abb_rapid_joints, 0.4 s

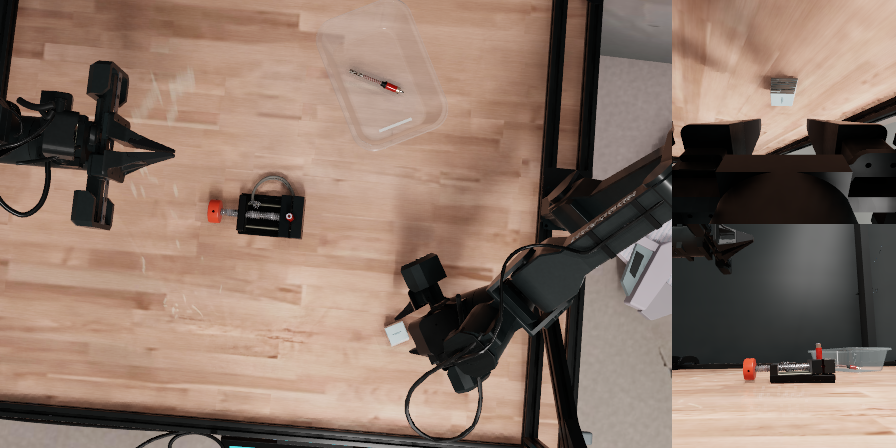R joints 49 70 25 -4 13 16, 225 202 62, 60 33 -73, -49 87 0, 47. Camera 335 129 1054, 1 -7 -100, -100 -9 0
MoveAbsJ [49.4,69.8,25.0,-3.9,13.2,15.5], vmax, fine, tool0;
g_MoveTo 46.9;

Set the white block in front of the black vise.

MoveAbsJ [45.8,80.5,39.6,-22.8,6.7,15.4], vmax, fine, tool0;
g_MoveTo 59.7;
